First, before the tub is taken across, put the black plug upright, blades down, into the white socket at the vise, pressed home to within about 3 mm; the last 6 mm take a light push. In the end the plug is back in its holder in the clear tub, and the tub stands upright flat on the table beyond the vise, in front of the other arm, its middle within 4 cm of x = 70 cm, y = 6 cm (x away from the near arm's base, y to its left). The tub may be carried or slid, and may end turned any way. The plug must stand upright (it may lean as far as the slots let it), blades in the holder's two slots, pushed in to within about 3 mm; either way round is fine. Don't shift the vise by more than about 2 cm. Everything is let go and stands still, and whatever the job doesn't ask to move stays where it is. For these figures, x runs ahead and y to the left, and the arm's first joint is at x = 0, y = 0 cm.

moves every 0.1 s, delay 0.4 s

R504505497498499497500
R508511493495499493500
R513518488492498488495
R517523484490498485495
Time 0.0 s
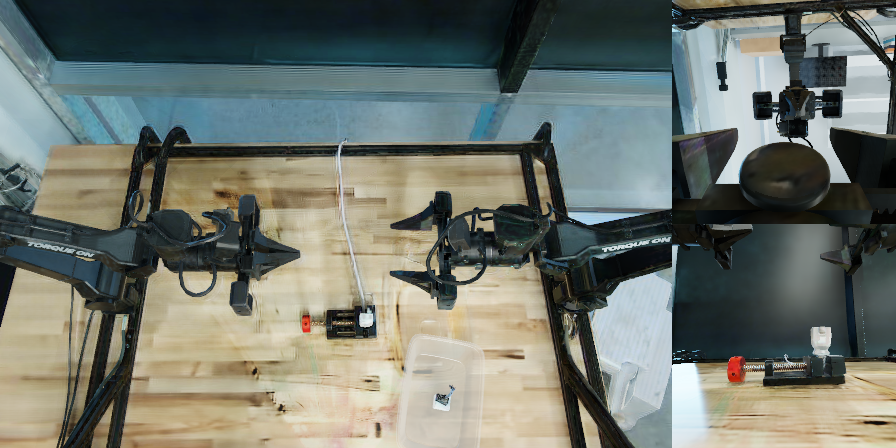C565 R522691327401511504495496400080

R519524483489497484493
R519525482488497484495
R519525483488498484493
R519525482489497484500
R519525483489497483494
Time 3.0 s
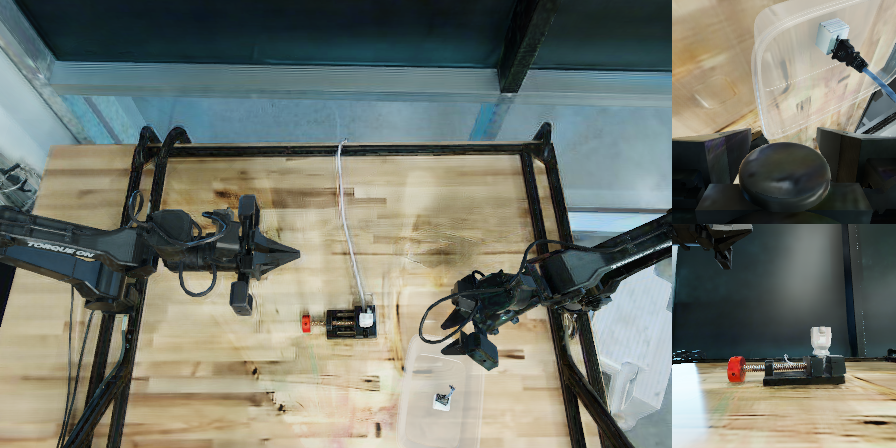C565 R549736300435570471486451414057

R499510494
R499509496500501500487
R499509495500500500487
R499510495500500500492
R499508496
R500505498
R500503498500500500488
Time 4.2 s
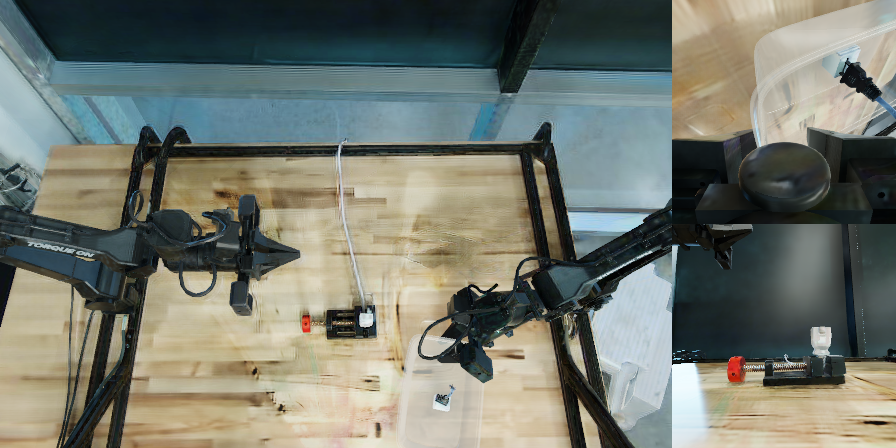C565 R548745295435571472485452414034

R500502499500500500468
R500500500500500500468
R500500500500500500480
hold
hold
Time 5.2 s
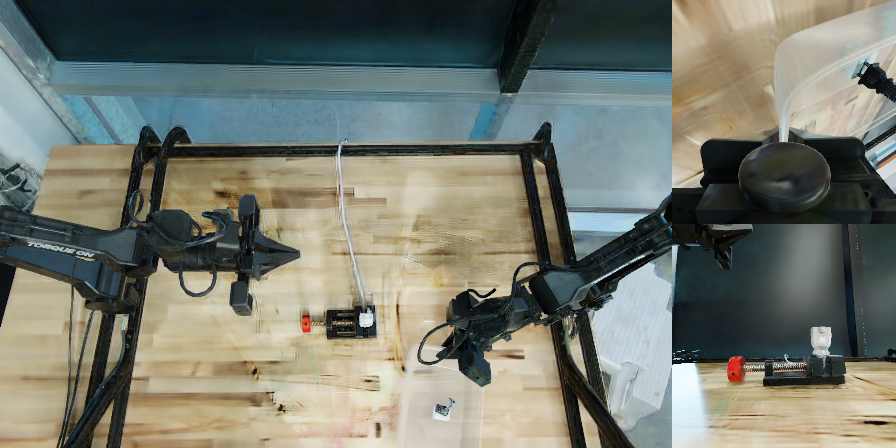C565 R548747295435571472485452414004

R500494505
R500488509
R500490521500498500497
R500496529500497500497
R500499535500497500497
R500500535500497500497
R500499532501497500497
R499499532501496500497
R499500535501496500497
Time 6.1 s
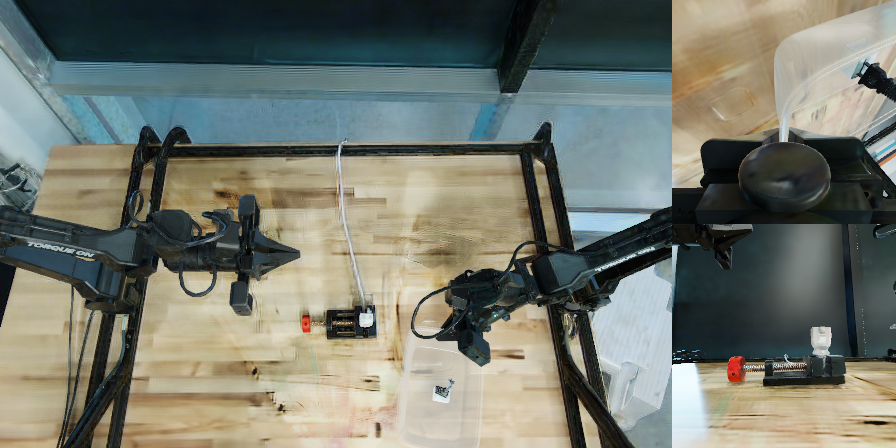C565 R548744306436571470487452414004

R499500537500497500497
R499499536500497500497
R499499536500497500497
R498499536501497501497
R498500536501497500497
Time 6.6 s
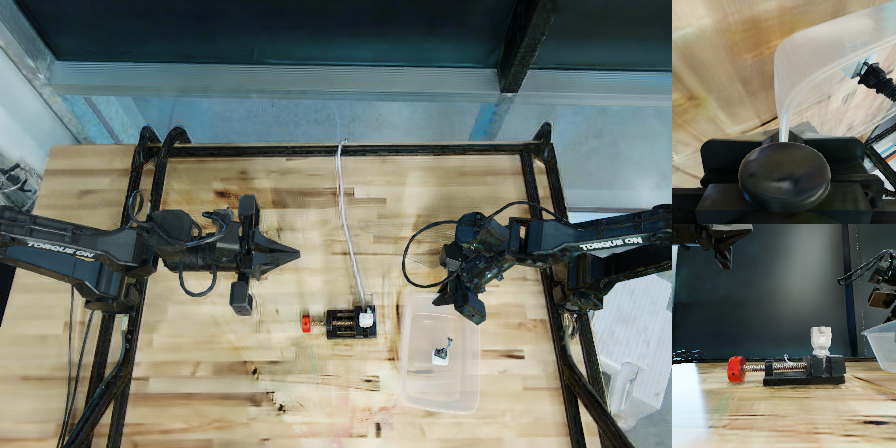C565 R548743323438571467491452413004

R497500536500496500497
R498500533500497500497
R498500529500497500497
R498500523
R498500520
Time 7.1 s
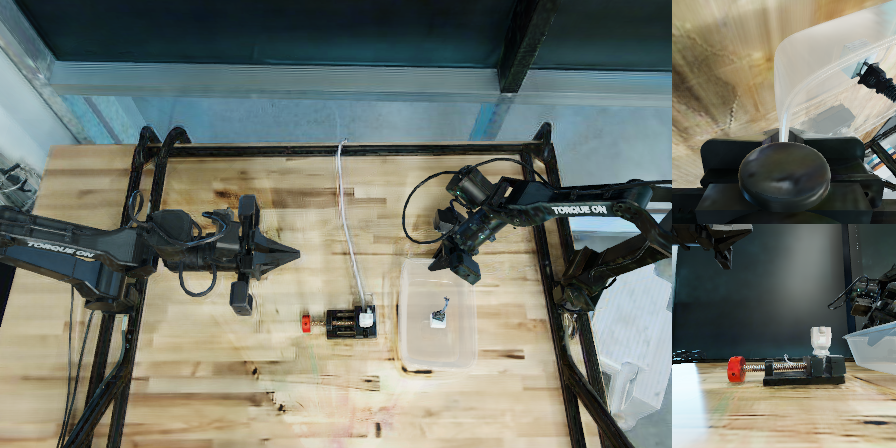C565 R547743341440571464495452413004

R499500513500499500497
R499502510
R499503509
R500503509500499501497
R499502507
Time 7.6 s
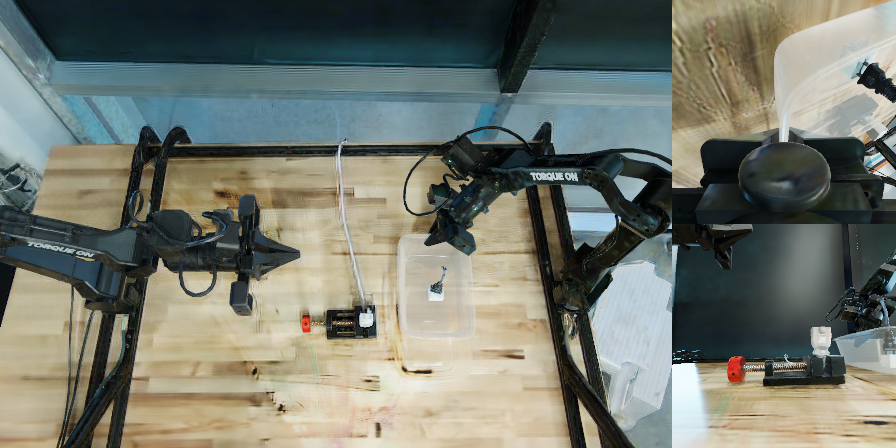C565 R546743353441571462497452413004

R499503504
R499505503
R500505503
R500505503
R500503502
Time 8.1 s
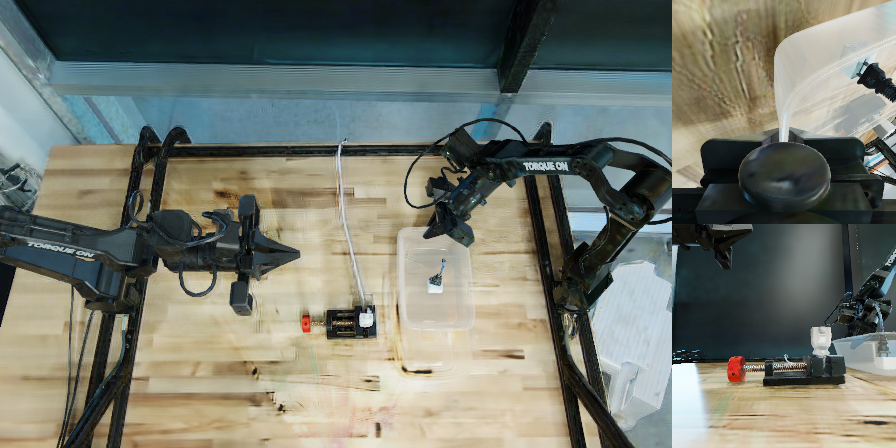C565 R546745356441571461500452412004

hold
hold
hold
hold
hold
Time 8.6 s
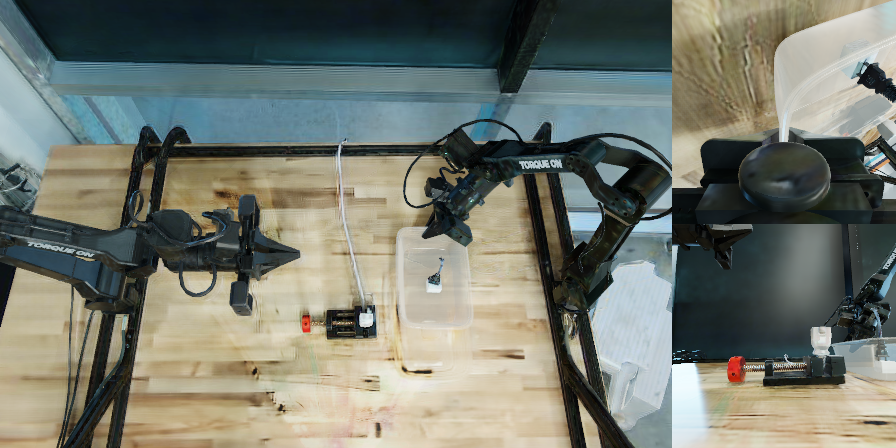C565 R545747357441571461499451413004

hold
R500500500500500500533
R500500499500499499533
R500500500500500500525
R500500500500500500506
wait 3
R500491504
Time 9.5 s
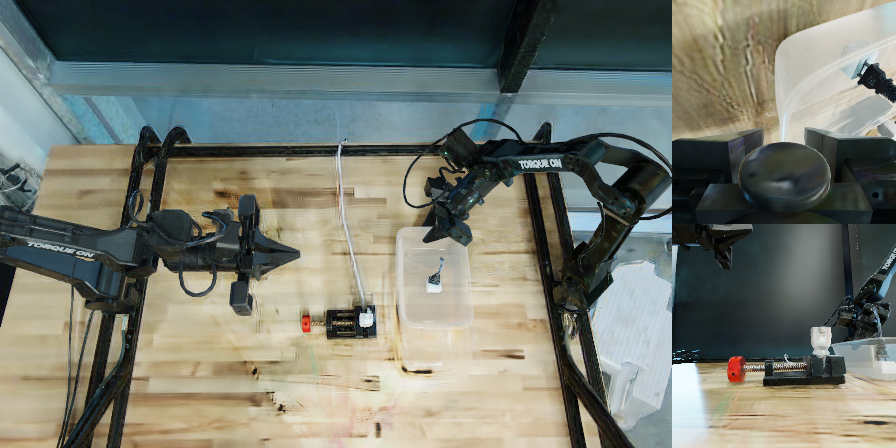C565 R545747357441571461500452412036

R500482509
R505475506503502501500
R511473500505503501500
R517479488509505502509
R521486478511507501509
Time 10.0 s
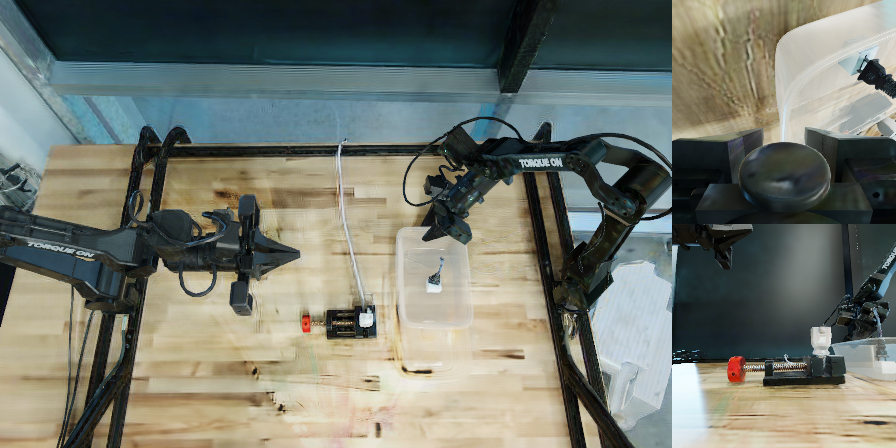C565 R545744359441571461499451413036

R517492480510506501505
R517492480510506501506
R520491476512507502506
R517494480509506501500
R510498478510506501500
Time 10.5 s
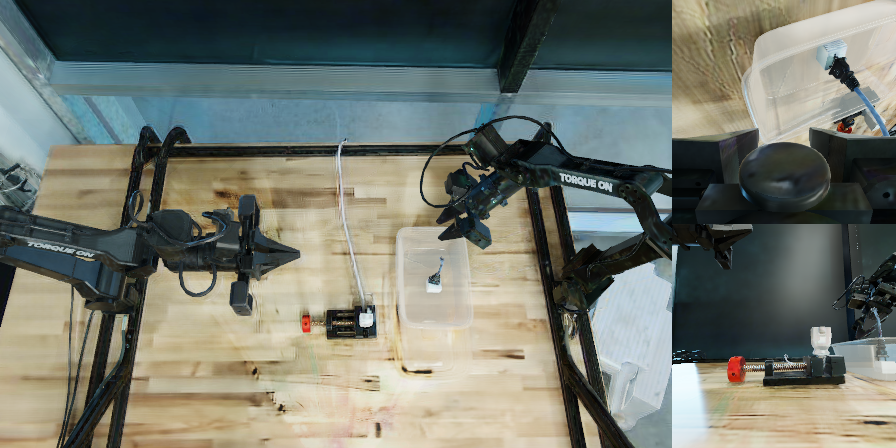C565 R553734353437574477492464407044

R506500475512507502500
R504502480509506502500
R500503486507505501500
R497503485507503501500
R497505486506504501500
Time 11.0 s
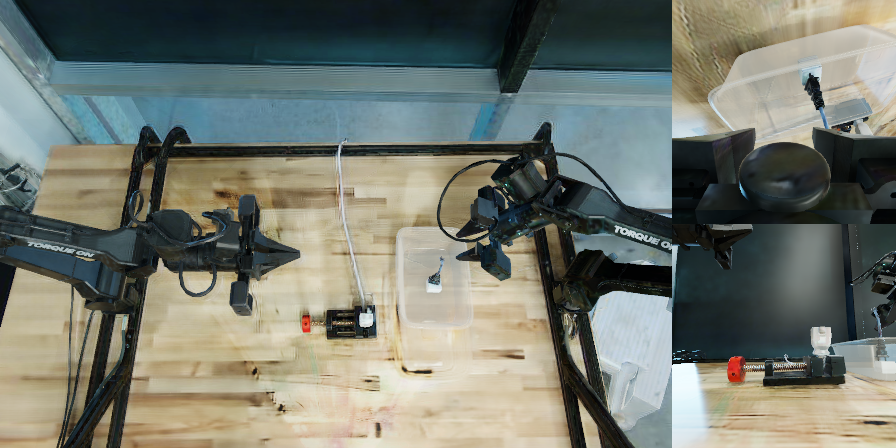C565 R560732341434575498484483403050

R498504489505504501500
R498503491504503500500
R499501495
R499502496502501500500
R499502495502501501500
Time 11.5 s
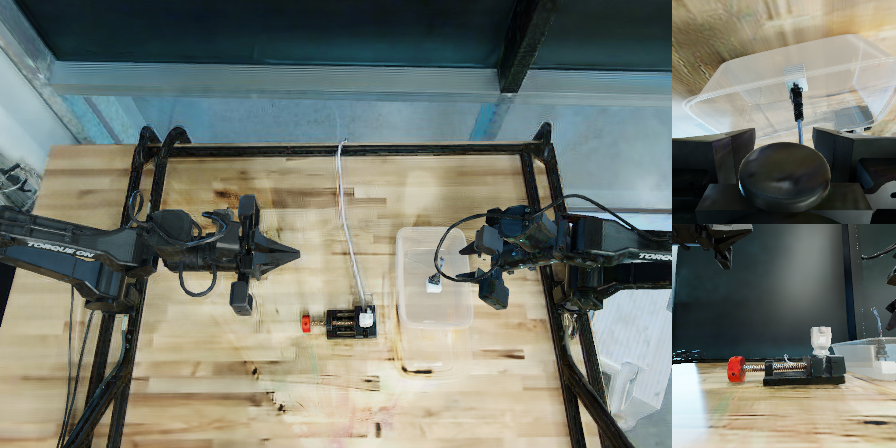C565 R559734334433573511478494403050

R499502495
R499502496502502500500
R498502495503502500500
R499502496
hold
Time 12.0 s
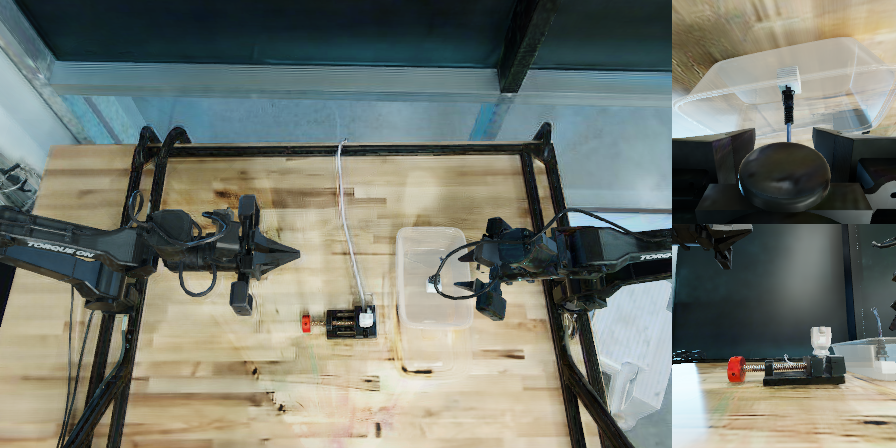C565 R558734332433572516474497403050

hold
hold
hold
hold
R493507502
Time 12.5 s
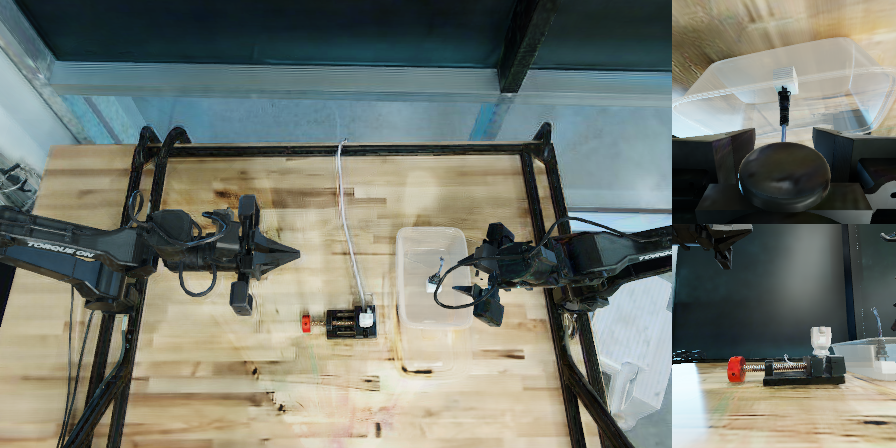C565 R558735330433572519473500404050

R485514504
R483516505
R486515504500500501500
R489512503
R491510503
R494507502
R495506501500500500483
R496505501500499500483
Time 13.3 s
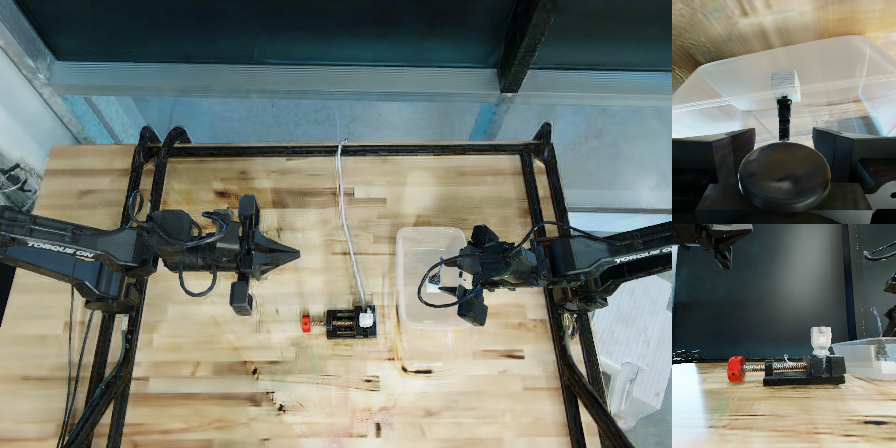C565 R551742332433571519473500404050

R497506501500499500489
R497505501
R497505500
R497505501
R499504501500501500468
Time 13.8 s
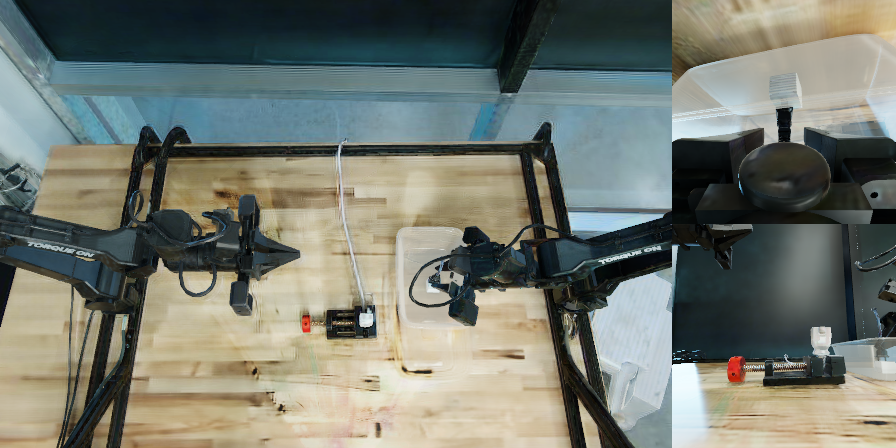C565 R549745333432572518474500403033

R500501500500500500468
R501500500500500500480
R500499500500500500489
R500500500500501500489
R499500500500500500489
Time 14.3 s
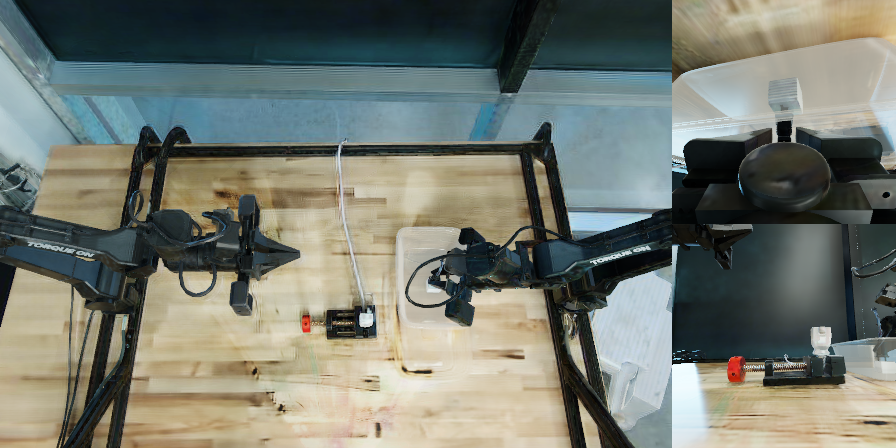C565 R548747333432571518474500404012

hold
hold
hold
hold
R500493500
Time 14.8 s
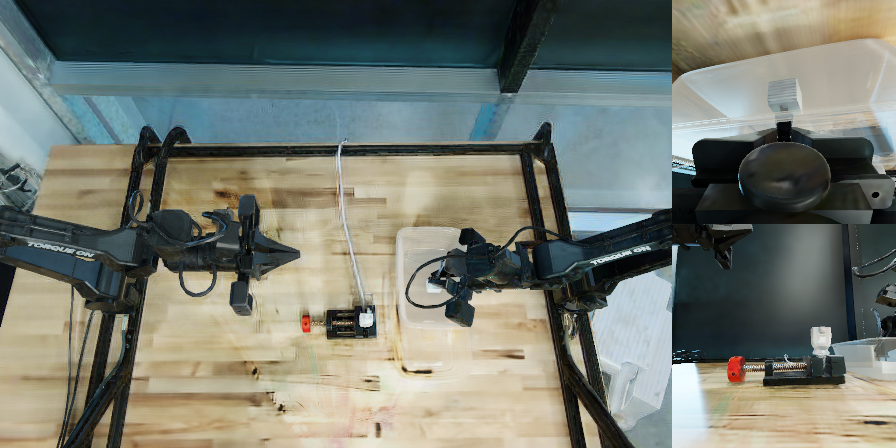C565 R548747333433571518473500404012

R500485500
R498477499500499500490
R496472497500498500490
R486463491500494501490
R478459486500492501490
R471472482500492501490
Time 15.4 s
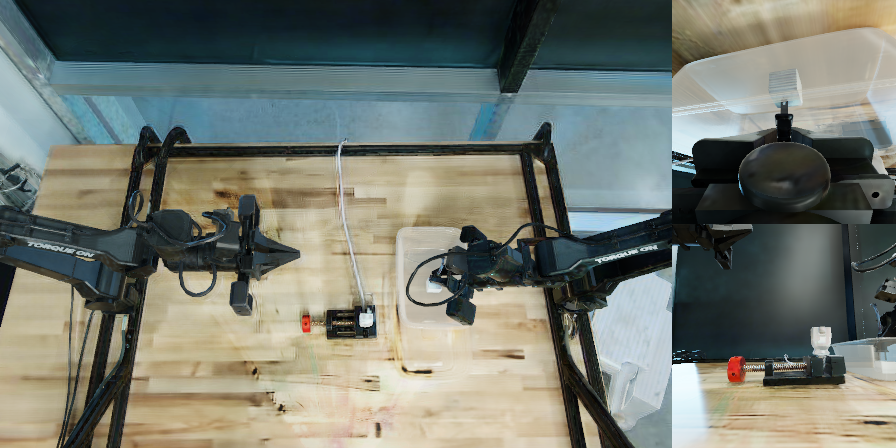C565 R548742333433572518474500404012

R469489480500493500490
R469497480501493500490
R480497487501496500490
R480498488500496500490
R474498485500495500490
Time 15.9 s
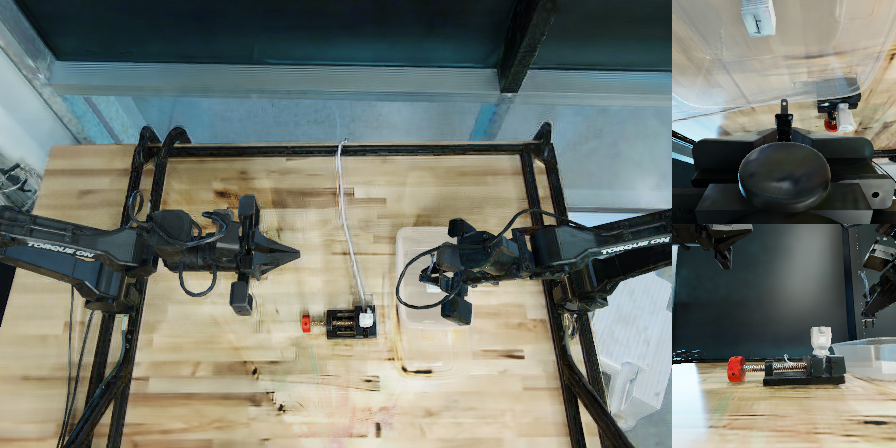C565 R537729326431572510486500401012

R469497480500494500490
R479498487500496500490
R483500490500496500490
R482499490500496501490
R482498489500496501490
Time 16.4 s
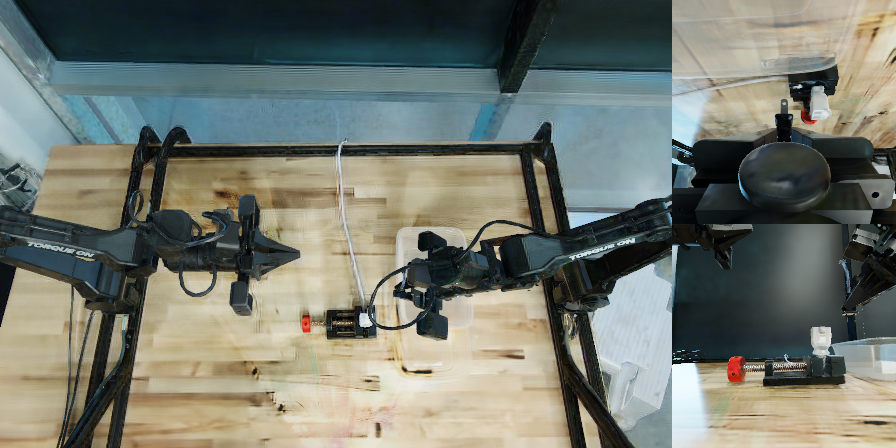C565 R524728318430572504495500400012

R486498491
R489499493500498500490
R492499495
R495502497
R496504497
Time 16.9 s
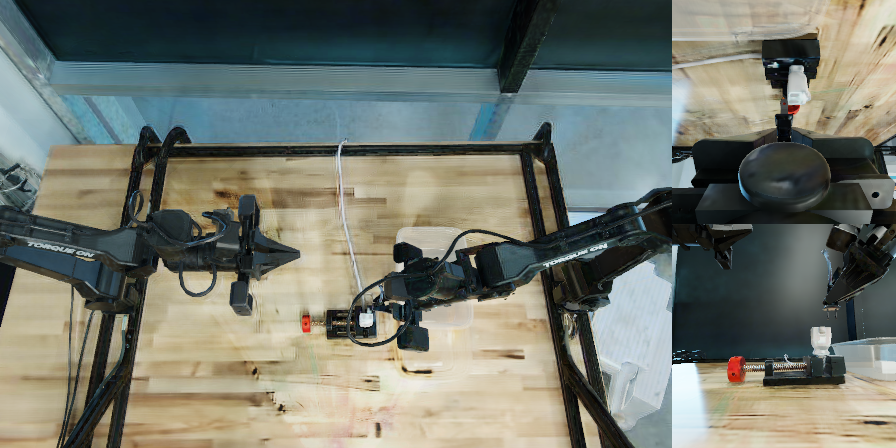C565 R516727313430572500500500400012

R496505498
R496504498500499500490
R496503498
R497504498
R497502499
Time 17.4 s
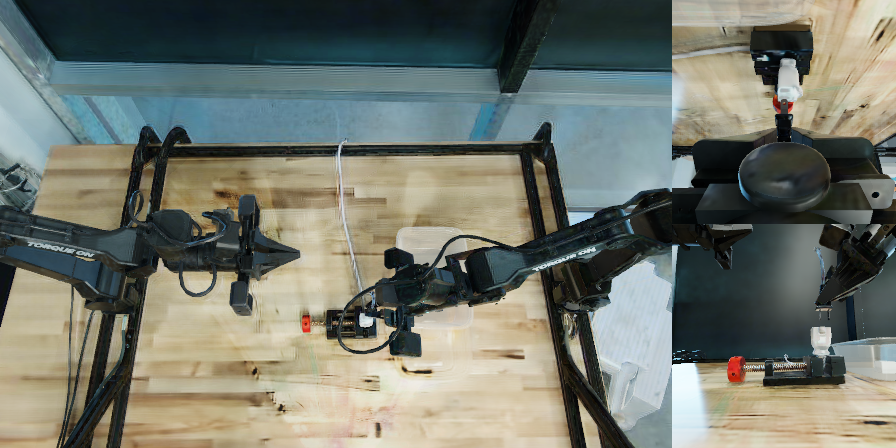C565 R513729311430572499502501400012

hold
hold
hold
hold
R499502500
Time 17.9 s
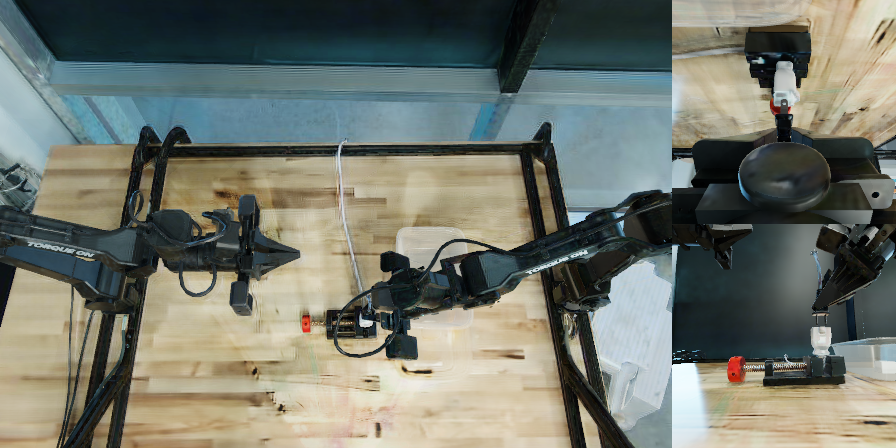C565 R512730310430572499503501400012

R500504499
R500505500
R500505500
R500503500
hold
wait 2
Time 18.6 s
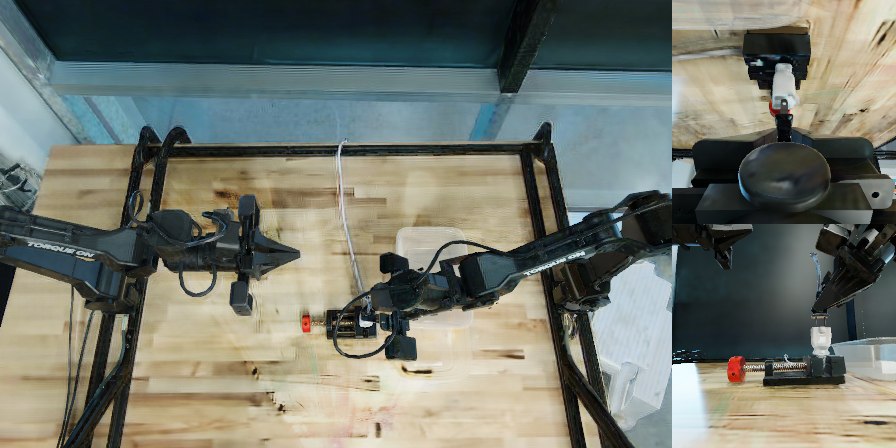C565 R512732310430572499503501400012

hold
R500503500
R500505501
R500506500
R500505500
R500505500
R500506501
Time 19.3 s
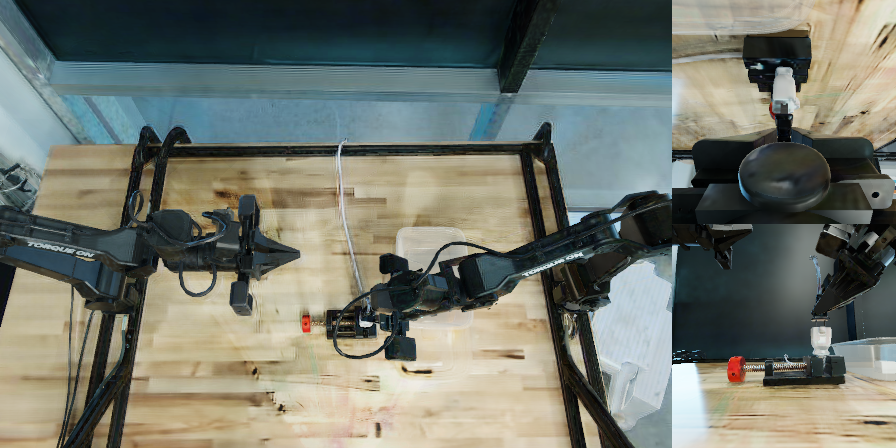C565 R512733310430572499503501400012

R500504500
hold
hold
hold
R500493500
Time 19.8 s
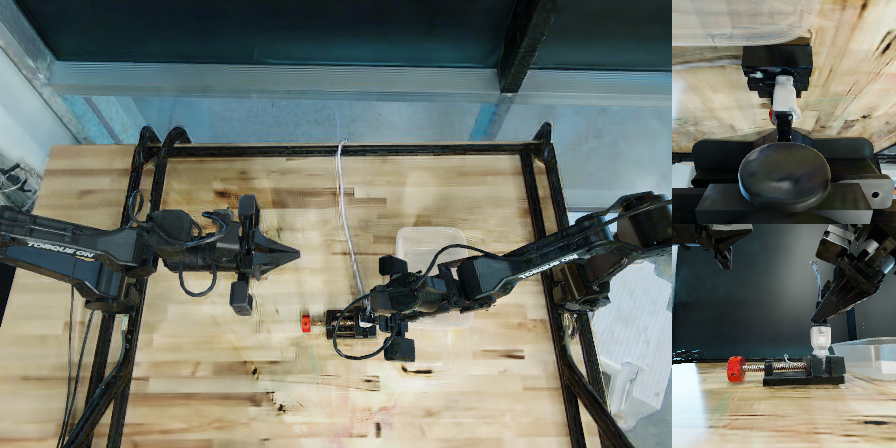C565 R512735310430572499502501400012

R500486500
R501482501
R500479501
R513485509500503500490
R526491516500506500490
R521498513500505500490
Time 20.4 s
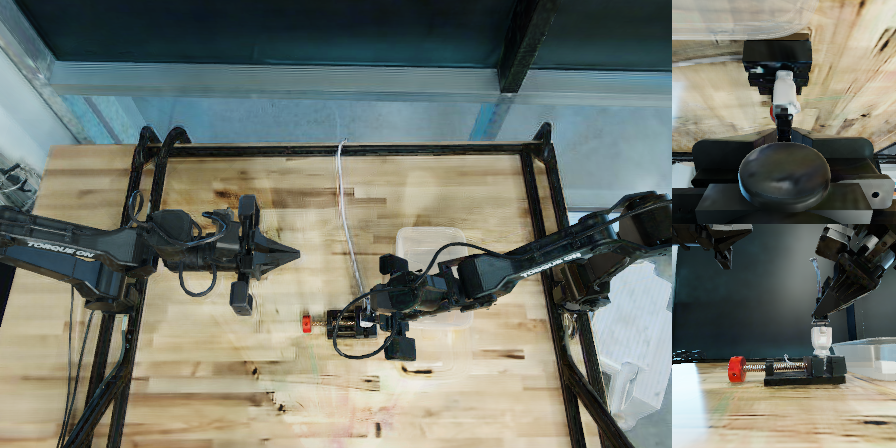C565 R512731310430572499502501400012

R521501514500505500490
R526501517500506500490
R530503520500507500490
R531504520500508500490
R531503520500508500490
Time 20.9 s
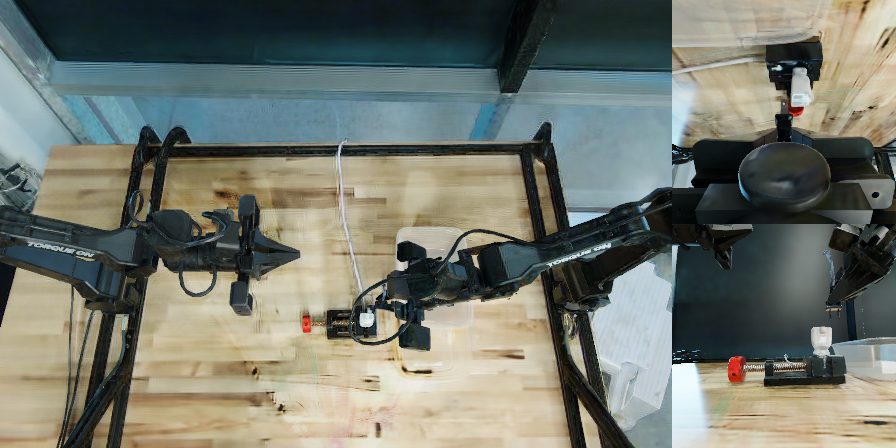C565 R520727315430571503496500400012

R530503520500507500490
R529506520500507500490
R530510519500508500490
R528511517500508500490
R516507510500504500490
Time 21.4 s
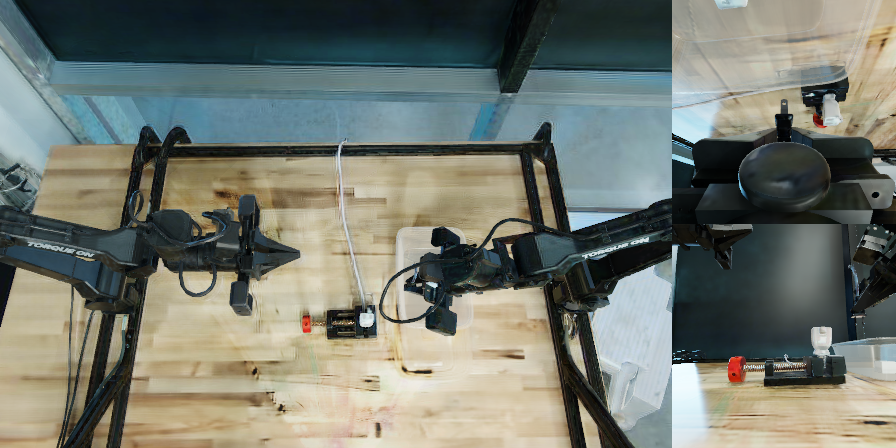C565 R535729325431572512484501401012

R507511506500502500490
R505516504
R505517504500502500490
R504513502
R503511502
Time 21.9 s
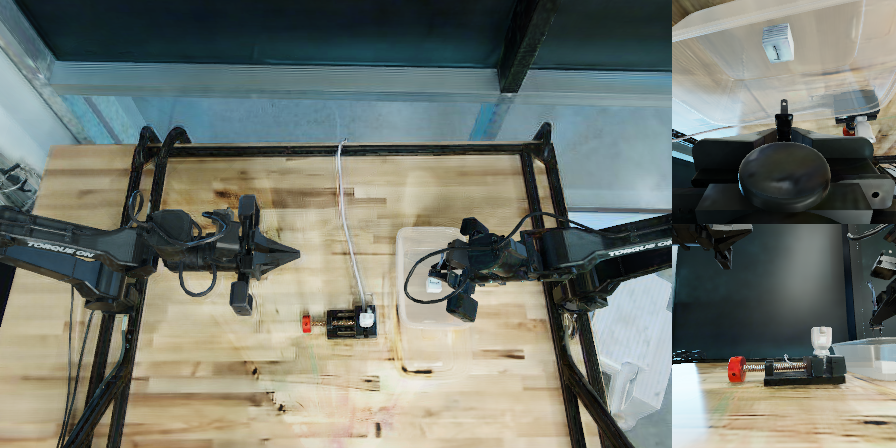C565 R546733332433572519474501403012

R502507502
R501505501
R500505500
R501507500
R501506501
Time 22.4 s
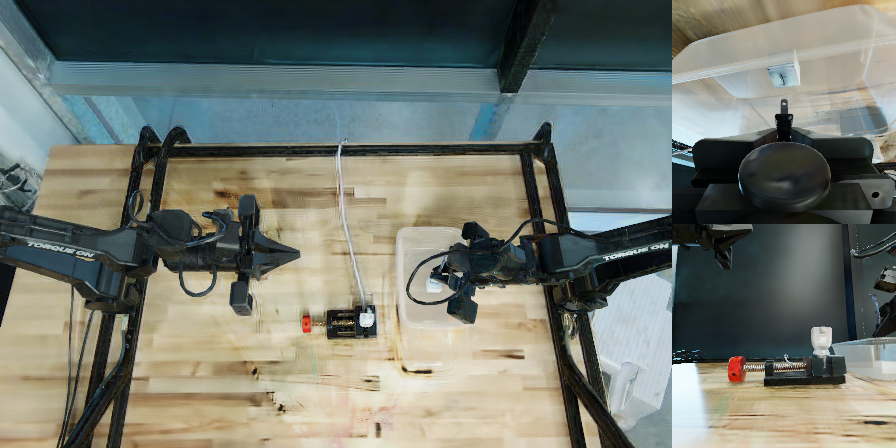C565 R548739333433572519473501404012

R501506501
R500506501
R500504500
hold
hold
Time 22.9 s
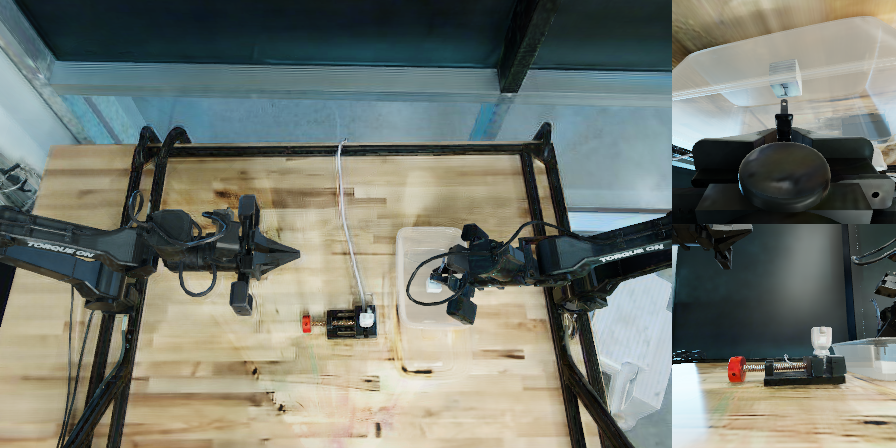C565 R548742333433572519473501404012

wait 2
R501503500
R501505501
R501504501
R500504500
R500505500
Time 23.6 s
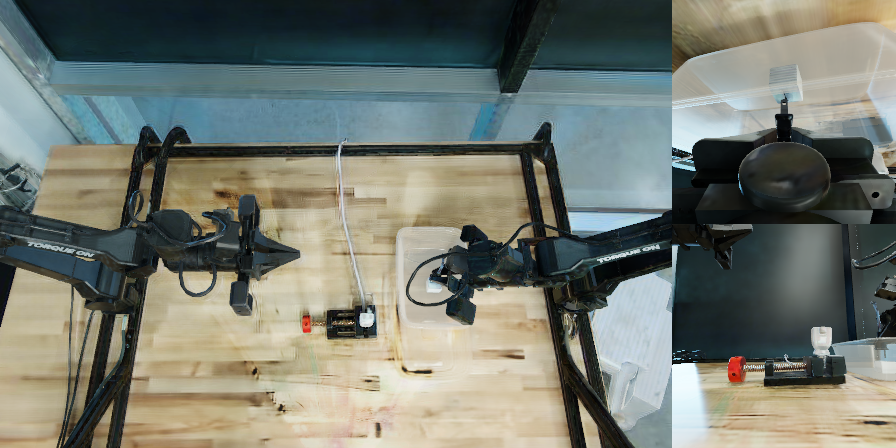C565 R548744333433572519473501404012

R499503500
R500504500
R500505500
R500504500
hold
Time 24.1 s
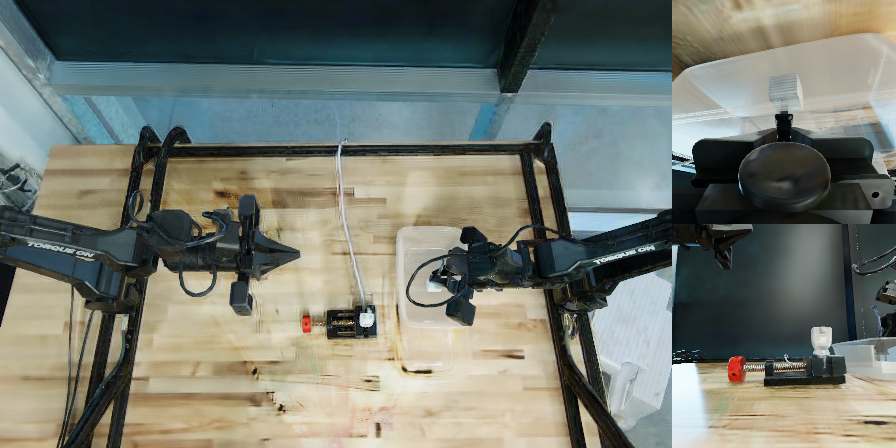C565 R548746334433572519473501404012

hold
hold
hold
R500500500500500500525
R500500500500500500525
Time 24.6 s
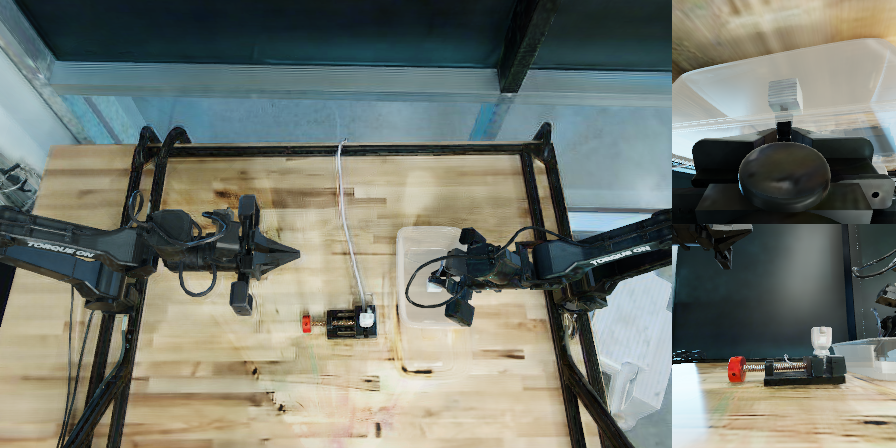C565 R548747334433571519473500404012

R500500500500500500520
hold
hold
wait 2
R505491498500500500505
R511484497500500500505
